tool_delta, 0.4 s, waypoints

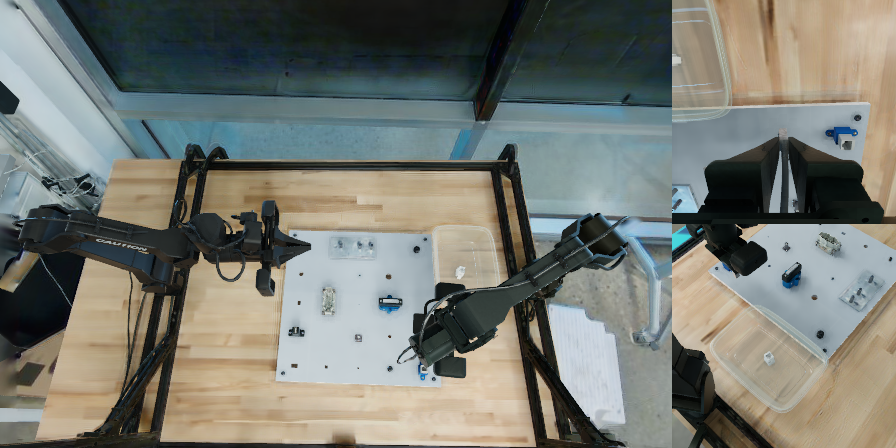R 226 926 163, -1 100 9, -10 9 -99, 8. Camera 1038, -1 91 42, 100 1 0

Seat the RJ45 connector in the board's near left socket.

R483542497503499495492
